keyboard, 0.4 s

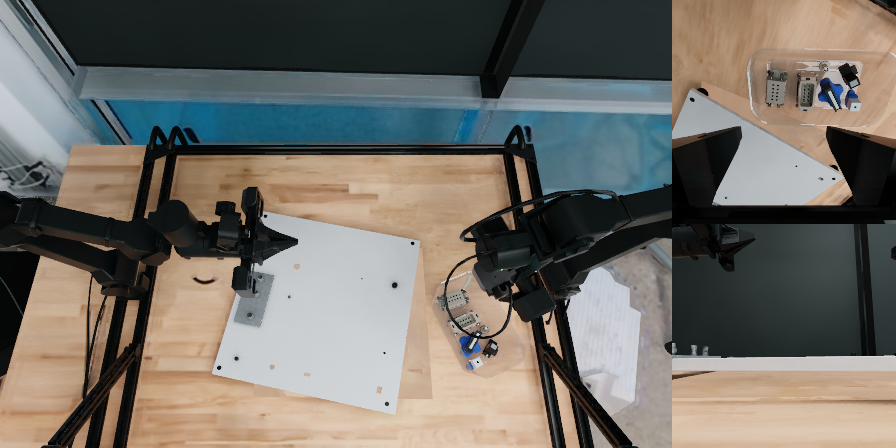R 291 834 272, -16 99 -2, 40 5 -92, 71. Camera 1024, 0 91 42, 100 0 0

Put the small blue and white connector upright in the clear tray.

> r6 w10 j1 z9
